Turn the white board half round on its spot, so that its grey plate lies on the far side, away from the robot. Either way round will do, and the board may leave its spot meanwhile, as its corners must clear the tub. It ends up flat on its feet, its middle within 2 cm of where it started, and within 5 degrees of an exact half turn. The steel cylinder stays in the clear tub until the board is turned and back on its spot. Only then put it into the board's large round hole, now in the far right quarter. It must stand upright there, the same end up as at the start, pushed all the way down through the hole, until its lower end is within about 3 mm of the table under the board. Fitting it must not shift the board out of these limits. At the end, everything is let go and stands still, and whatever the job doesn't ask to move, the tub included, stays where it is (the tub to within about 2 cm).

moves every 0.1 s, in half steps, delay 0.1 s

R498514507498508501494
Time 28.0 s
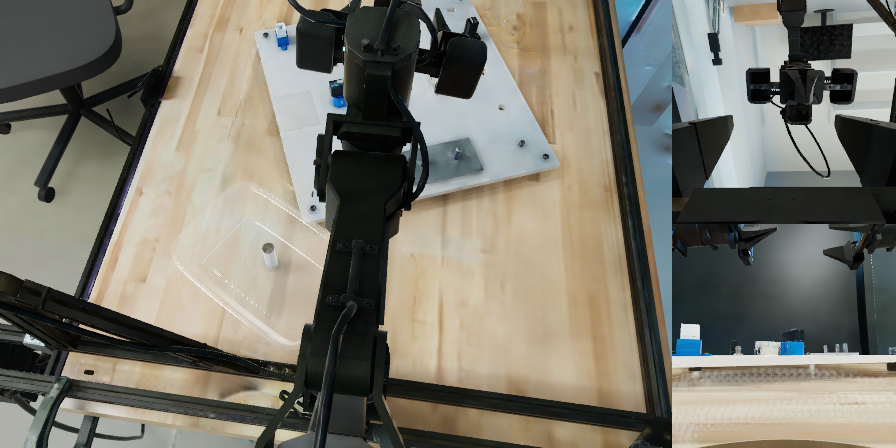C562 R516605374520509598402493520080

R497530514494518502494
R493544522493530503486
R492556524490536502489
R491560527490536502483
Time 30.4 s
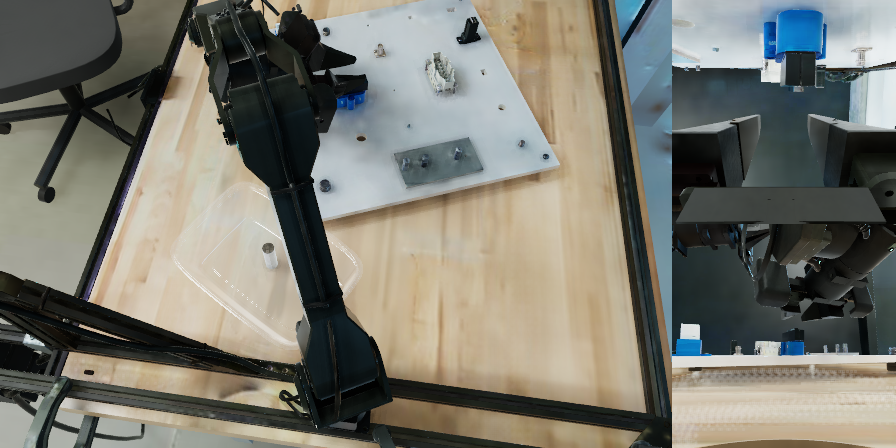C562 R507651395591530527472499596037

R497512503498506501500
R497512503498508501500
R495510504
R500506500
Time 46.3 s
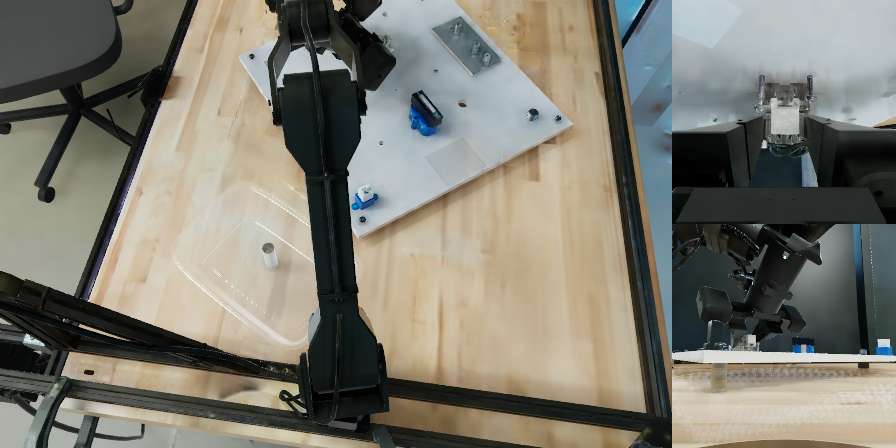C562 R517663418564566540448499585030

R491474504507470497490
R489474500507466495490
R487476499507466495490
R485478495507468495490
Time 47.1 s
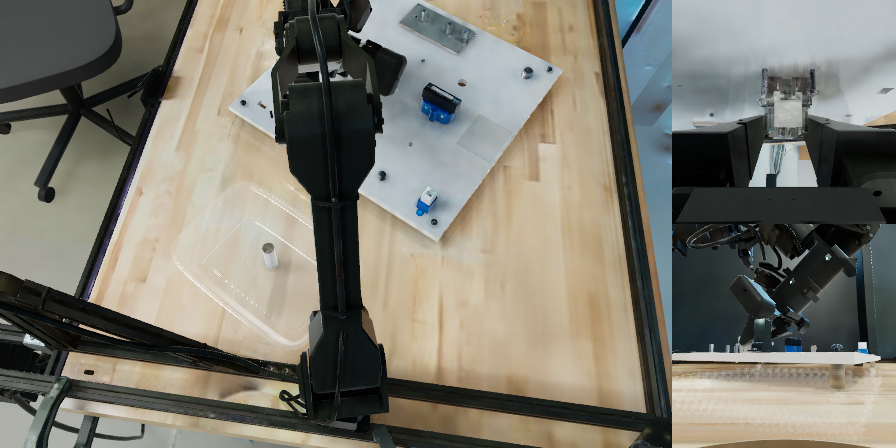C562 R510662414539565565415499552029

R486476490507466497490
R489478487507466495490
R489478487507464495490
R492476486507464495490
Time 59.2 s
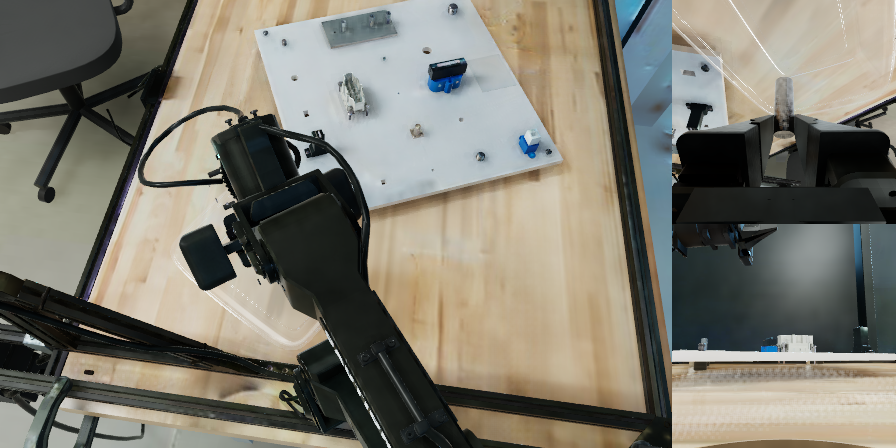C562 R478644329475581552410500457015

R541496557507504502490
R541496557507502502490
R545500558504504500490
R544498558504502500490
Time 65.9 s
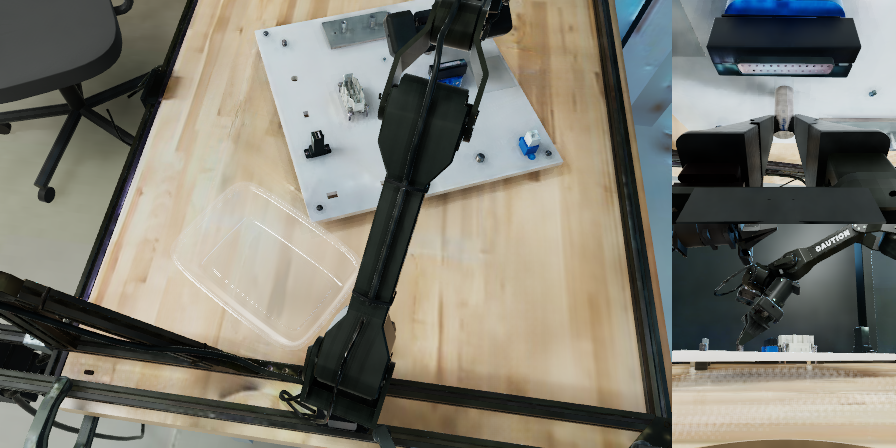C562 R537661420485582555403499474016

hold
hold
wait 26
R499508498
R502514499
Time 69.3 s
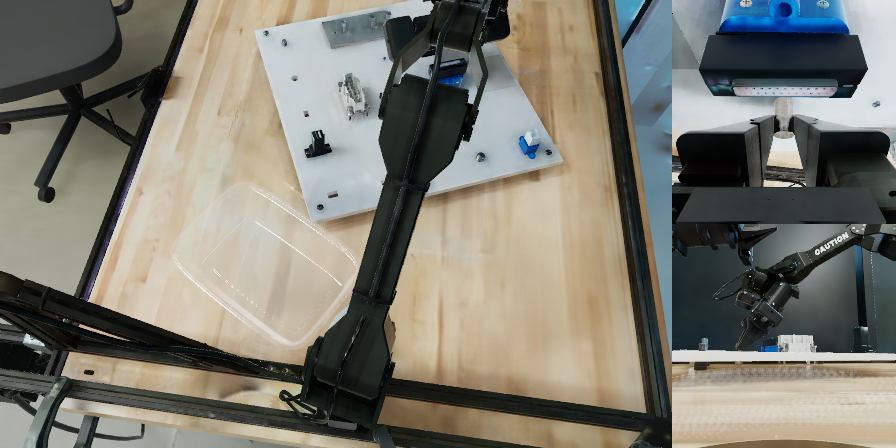C562 R537664421485582555403499474016

R500512500
R499516498
R502508499
R497504499
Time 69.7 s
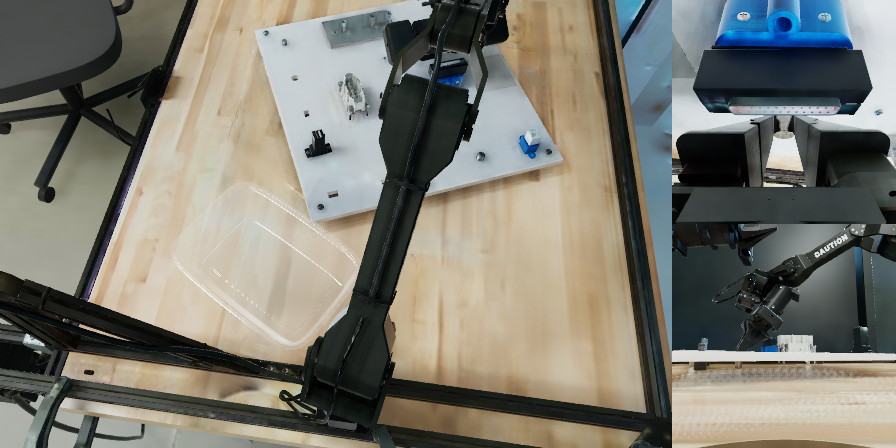C562 R537665421485582556403500474016

R499506498
R497506499
R498504501
R500506500
hold
R499506498
R499504498
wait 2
R500502500500500500521
R498504501500500500521
R501504497500500500518
hold
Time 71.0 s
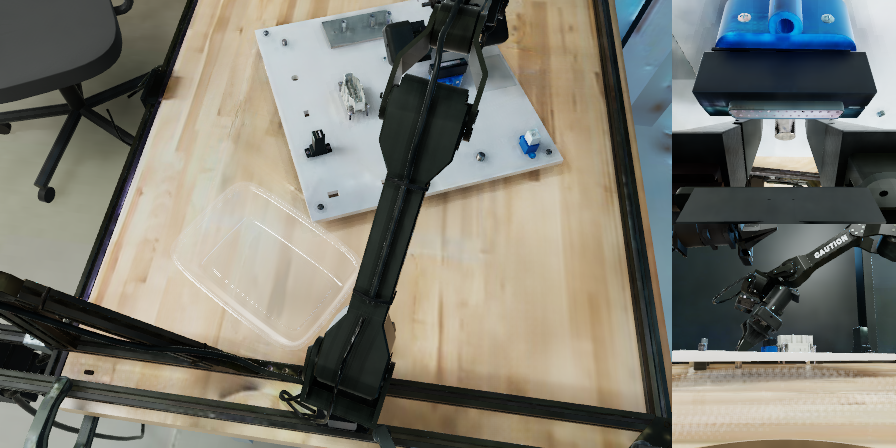C562 R537666421485582556403500475035

hold
hold
hold
R502478493
R500452489
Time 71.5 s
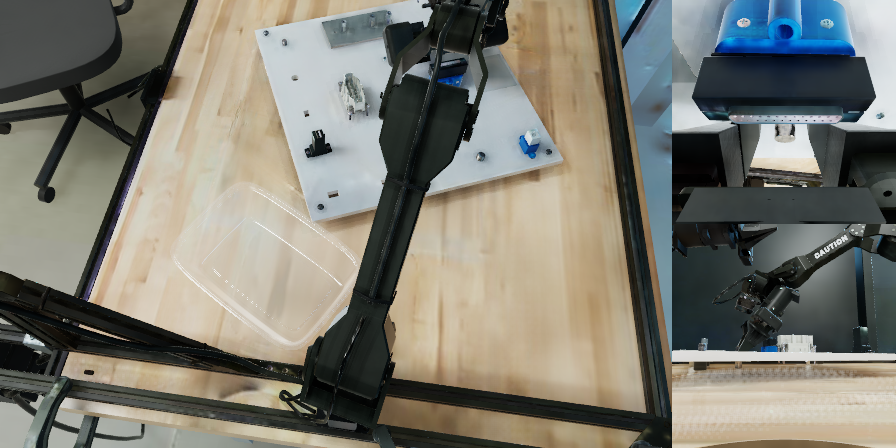C562 R537665420485582556403499475036

R507436463507500502500
R514434441515500505500
R511454444515500505500
R509474462511500502500
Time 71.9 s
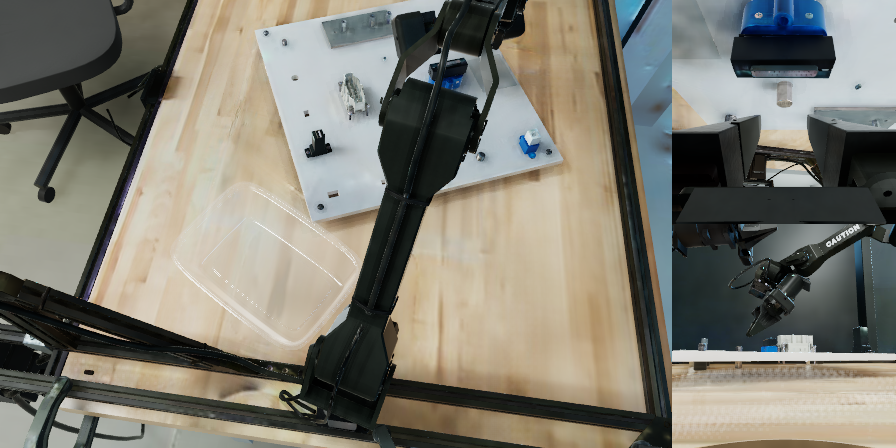C562 R540652412483577562403499476036

R505486473509498501500
R502490478507498502500
R502492482505500502500
R505494485
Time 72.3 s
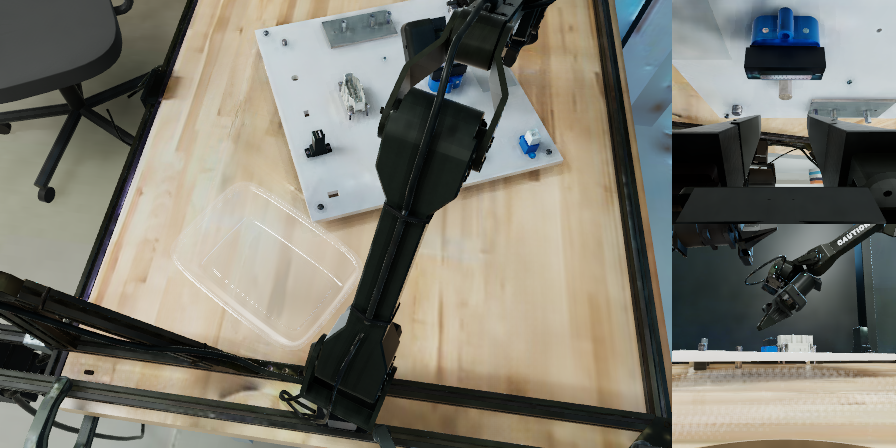C562 R541650407483573566403499475036

R500492489504500500500
R502494489
R502496489503500501500
R500496489503498501500
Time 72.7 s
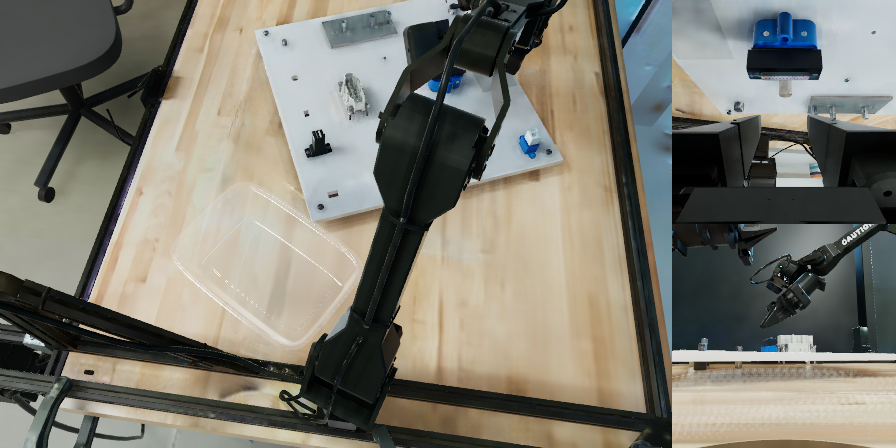C562 R542648405482572568403499475036

R501496491
R500496496
hold
hold
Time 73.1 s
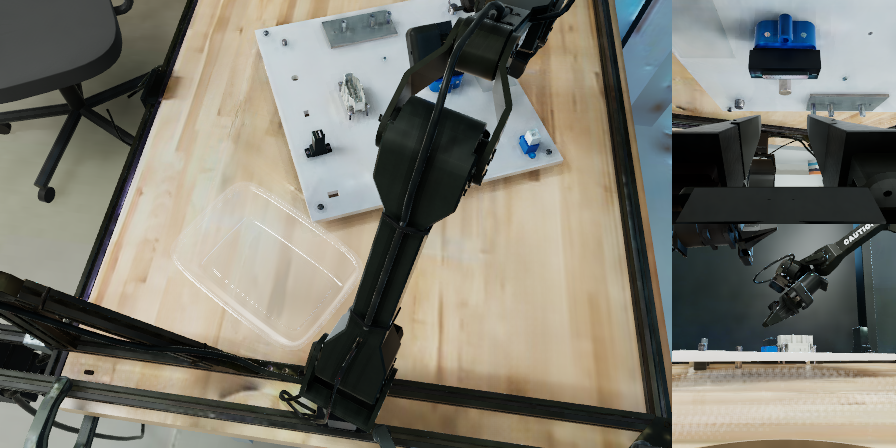C562 R542648404482571568403499475036

hold
hold
hold
hold
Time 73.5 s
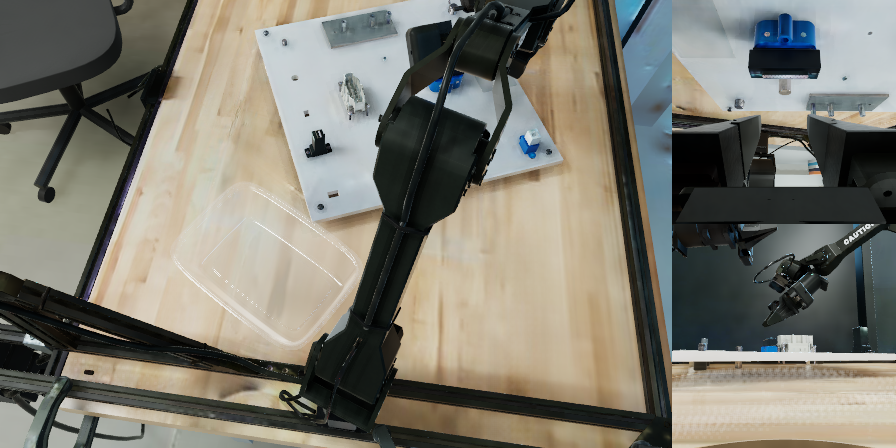C562 R542648404482571568403499475036

hold
hold
hold
hold
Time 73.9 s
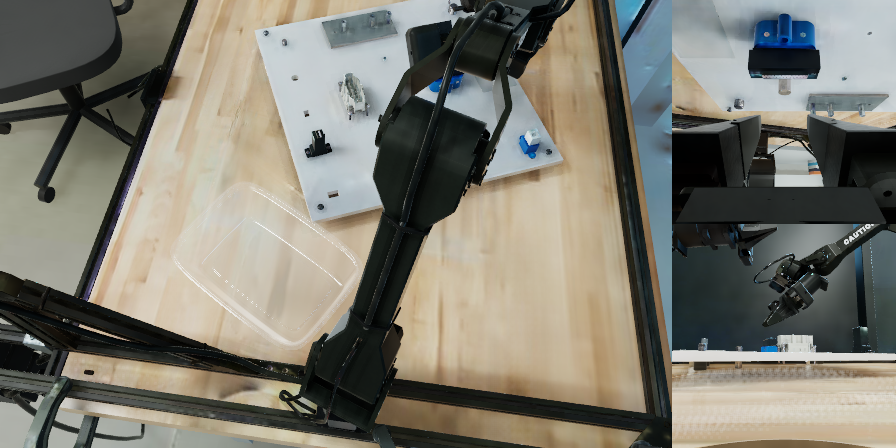C562 R542648404482571568403499475036

hold
hold
hold
hold
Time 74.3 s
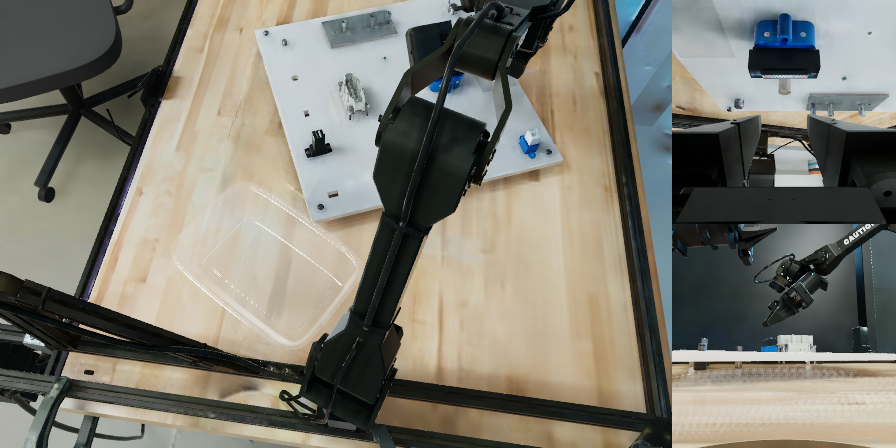C562 R542648404482571568403499475036

done
